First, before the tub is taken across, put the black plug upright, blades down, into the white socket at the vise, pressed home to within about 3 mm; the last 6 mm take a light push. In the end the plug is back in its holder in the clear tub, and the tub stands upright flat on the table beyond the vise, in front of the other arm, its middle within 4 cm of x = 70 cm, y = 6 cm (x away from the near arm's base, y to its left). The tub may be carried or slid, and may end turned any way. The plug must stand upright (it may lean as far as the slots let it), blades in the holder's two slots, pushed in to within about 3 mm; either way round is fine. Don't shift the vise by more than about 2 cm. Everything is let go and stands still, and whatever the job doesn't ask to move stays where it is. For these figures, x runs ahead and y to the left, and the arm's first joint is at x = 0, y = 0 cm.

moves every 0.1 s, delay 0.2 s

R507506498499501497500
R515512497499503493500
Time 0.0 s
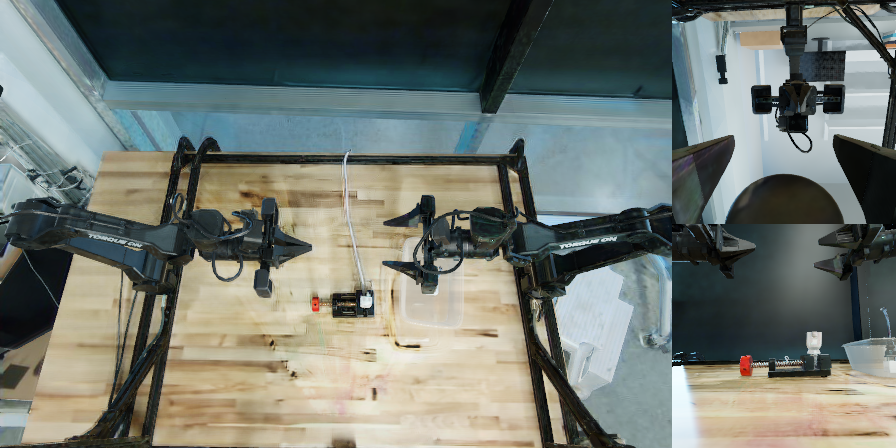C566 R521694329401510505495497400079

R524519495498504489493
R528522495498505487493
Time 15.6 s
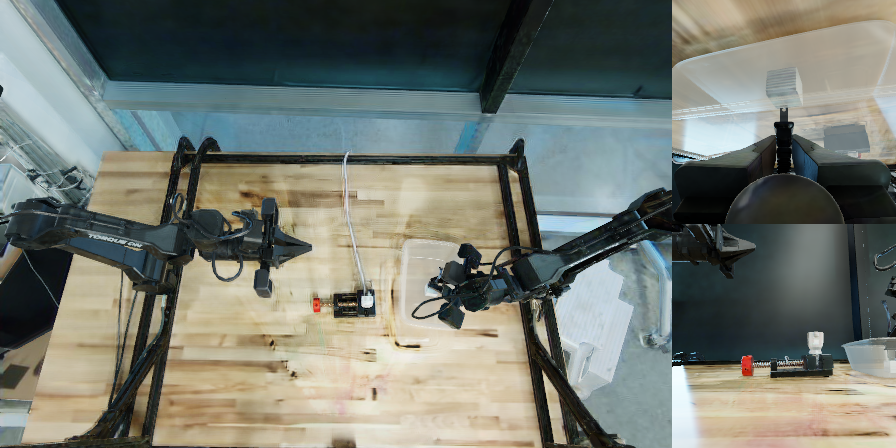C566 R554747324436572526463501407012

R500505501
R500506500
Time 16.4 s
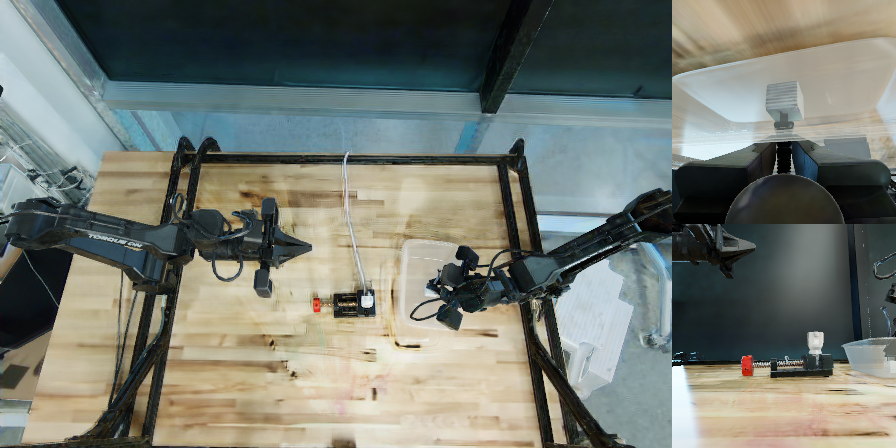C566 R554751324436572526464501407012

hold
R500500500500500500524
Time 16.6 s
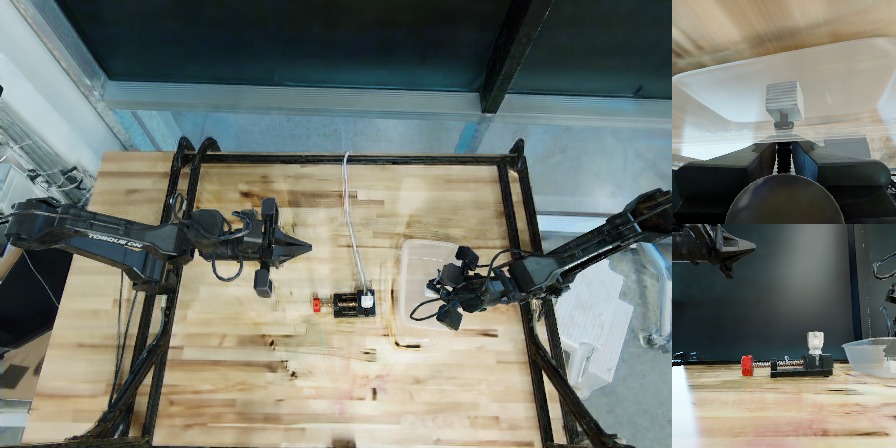C566 R554751324436572526464501407012

R500500500500500500524
R500500500500500500520
hold
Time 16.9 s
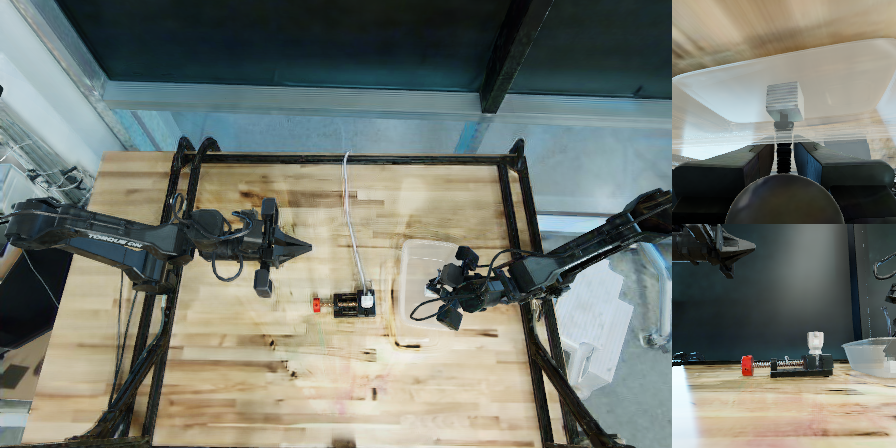C566 R554751324436572526464501407023

hold
hold
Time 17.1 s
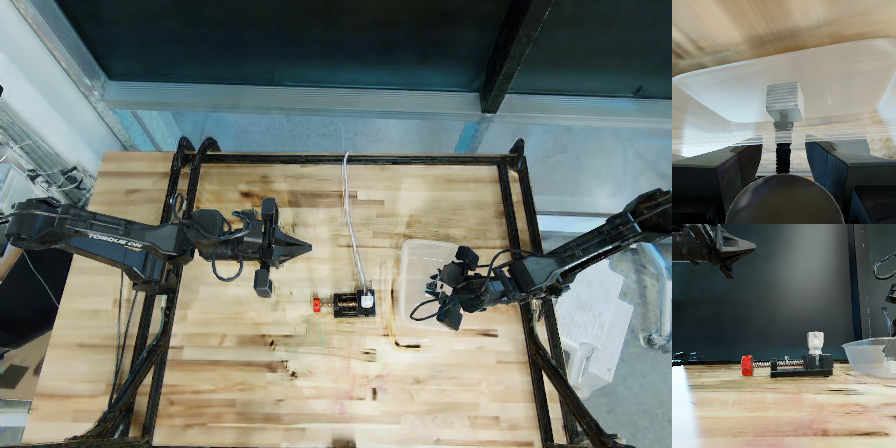C566 R554751324436572526464501407035

hold
R506492498
R510483496
R512475491502499499510
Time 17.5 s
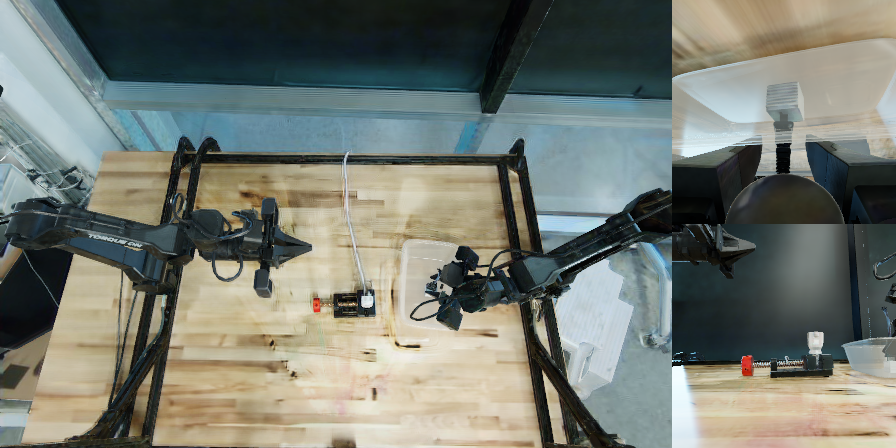C566 R554750324435572526464501407035

R513472486504498498510
R507478484508496496506
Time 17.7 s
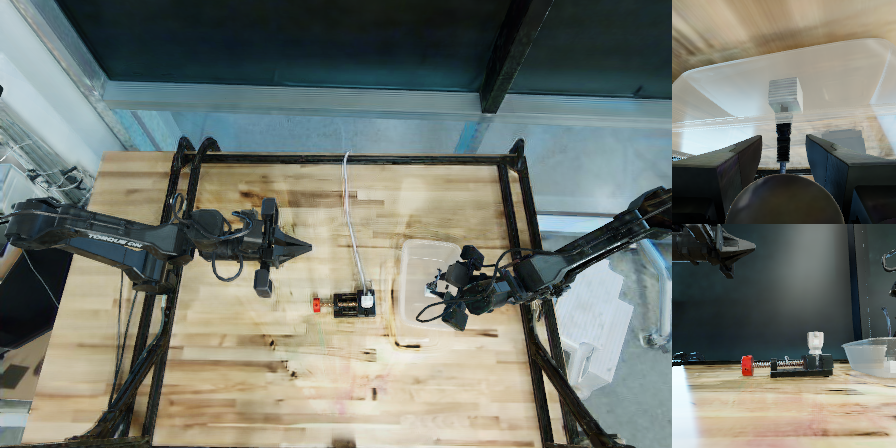C566 R557747323436572526464502407037

R501487485512495493500
R496491484515493492500
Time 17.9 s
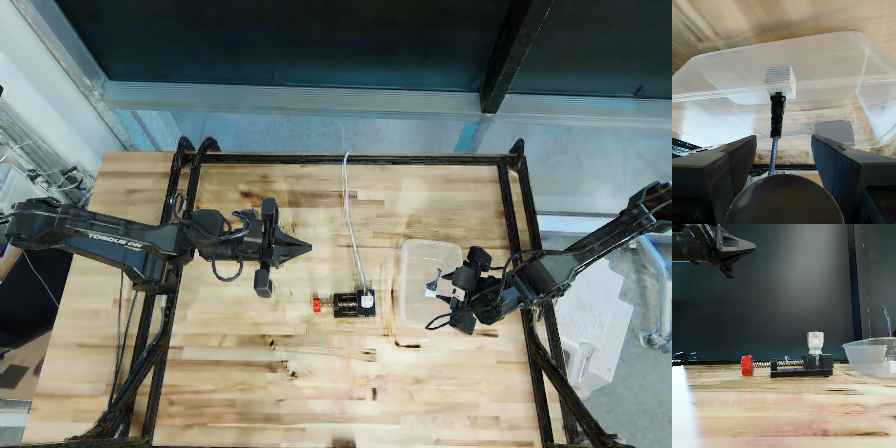C566 R559741320437572527466506406044

R495492482515493492500
R495492481514493493500
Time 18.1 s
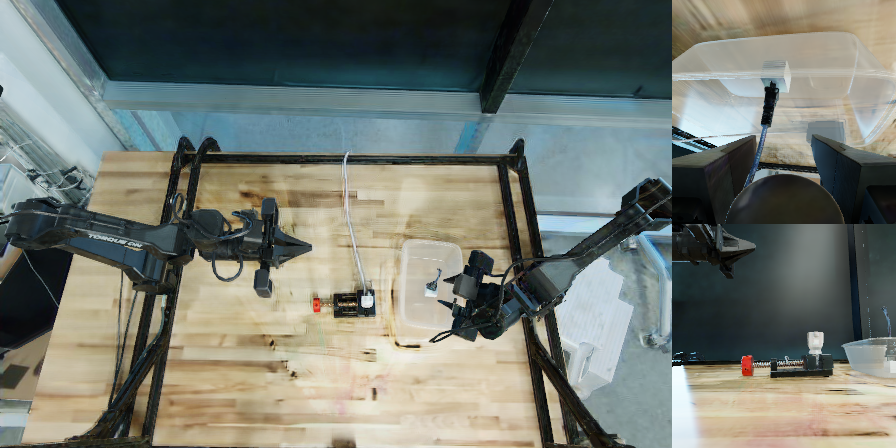C566 R559739317439573531471516406044

R495493482514493492500
R494495483515494492500
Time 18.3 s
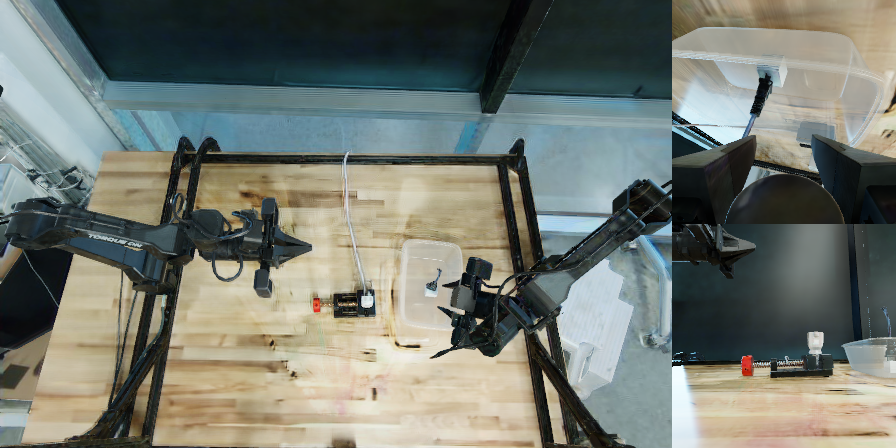C566 R558738313442573536477528407044

R493497483515494492500
R491501481509496496500
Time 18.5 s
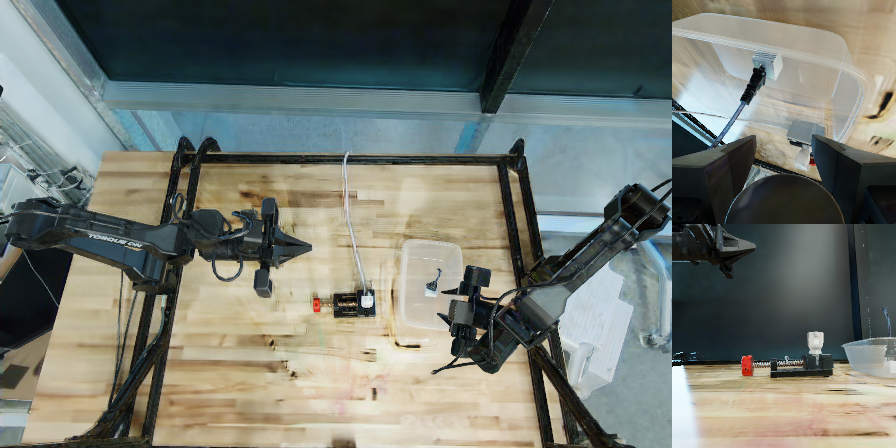C566 R557737309444572540484538409044

R490505482503498499500
R491506485
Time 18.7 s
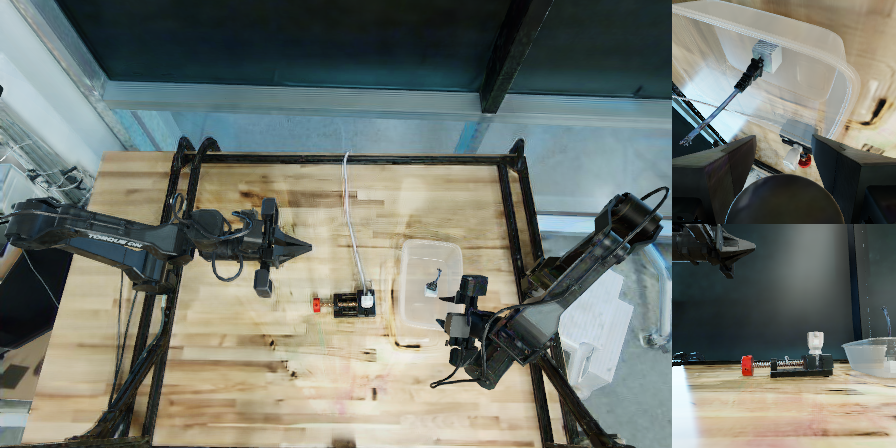C566 R556737306446571545489547412044

R493504487
R495503490
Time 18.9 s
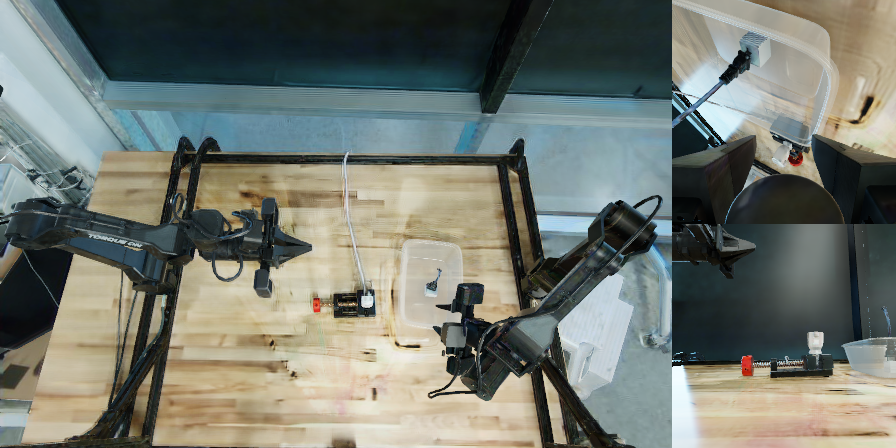C566 R554738303446571545491548413044

R495502493
R495502494
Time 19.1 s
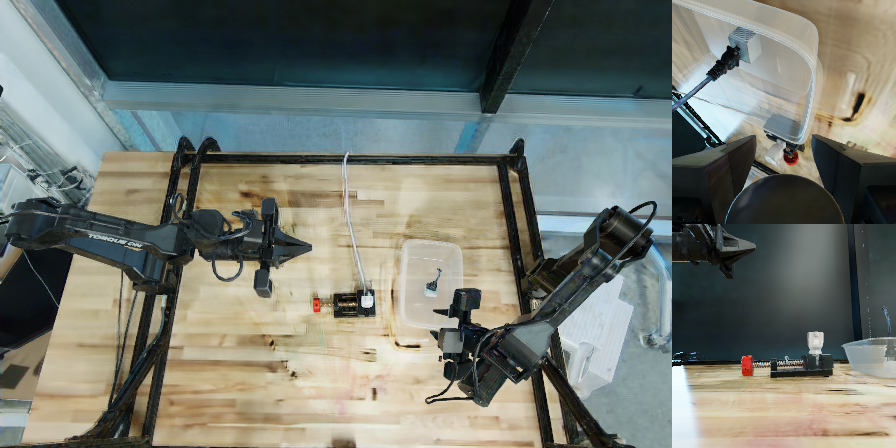C566 R553739300446571545491548413044

R496503495
R497503495
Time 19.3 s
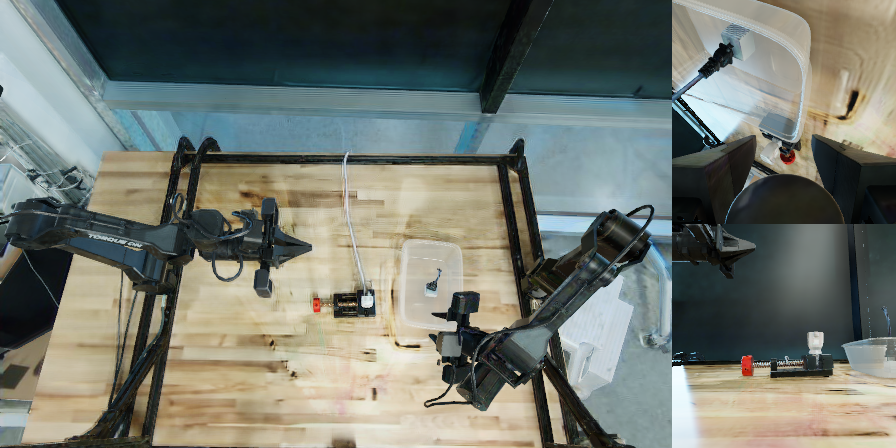C566 R552740299446571545491549413044

R497502495
R497502495
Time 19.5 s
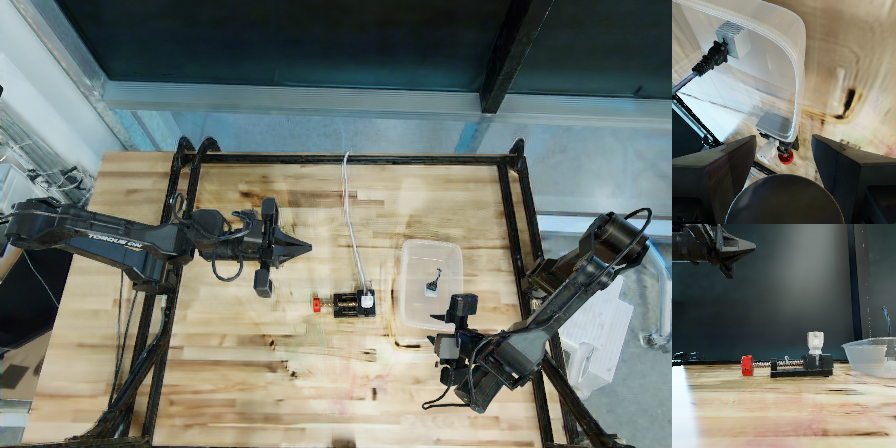C566 R551740298446571545491549413044

R497501497
R498500499
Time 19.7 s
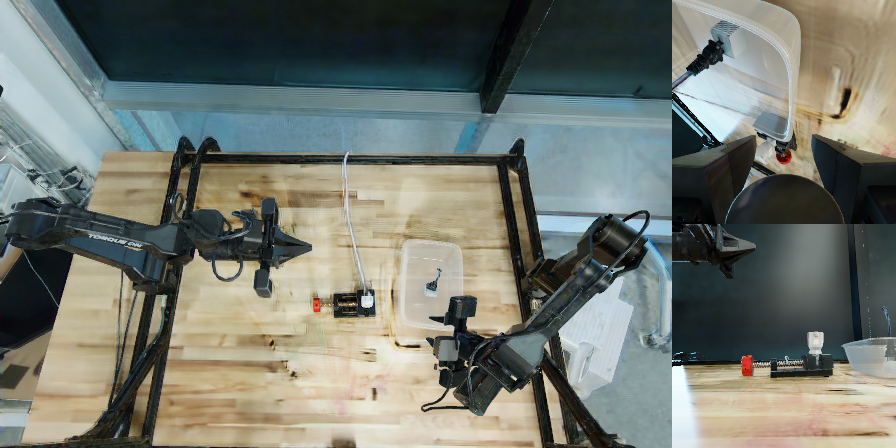C566 R551741297446571545491549413044

hold
hold
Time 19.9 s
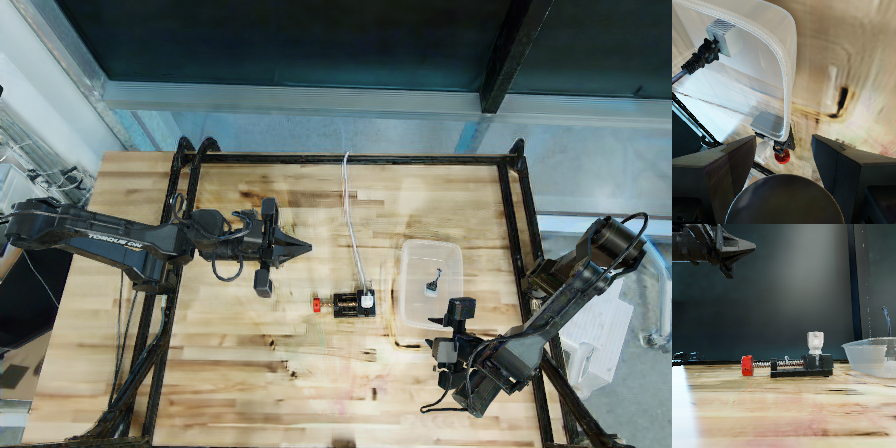C566 R550741297446571545491548413044

hold
R500506503
R500513506
R501511505
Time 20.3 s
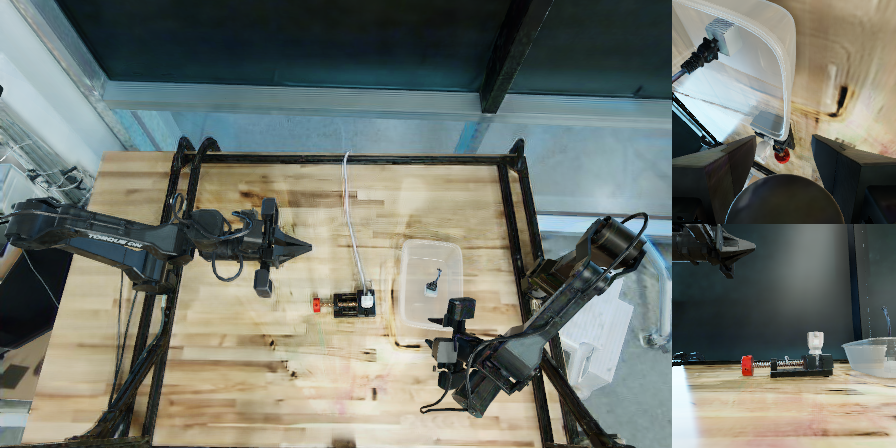C566 R550742297445571545490548413044

R501509504500500499492
R500509504500500499492
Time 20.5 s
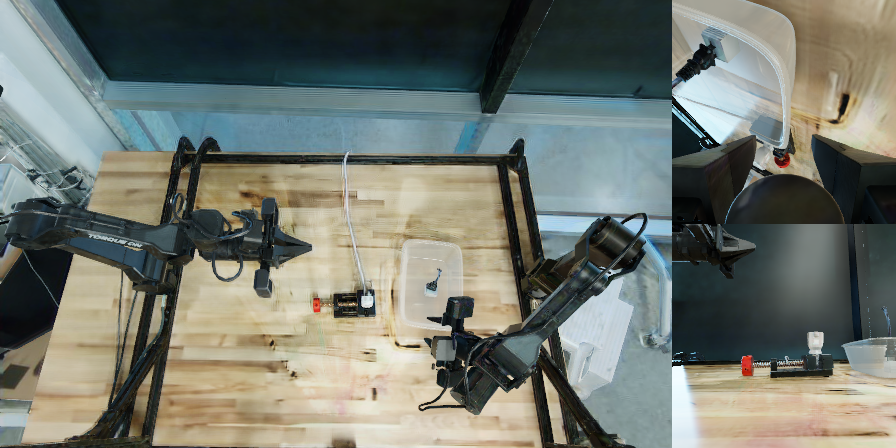C566 R550744298445570545490548413044

R501510505500500500495
R501508504
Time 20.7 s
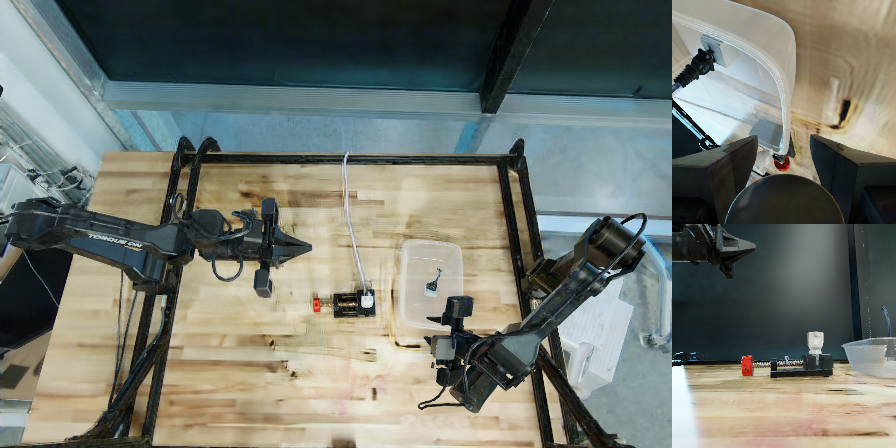C566 R550746299446571545490548413040

R501507503501500500488
R500505503501500499488
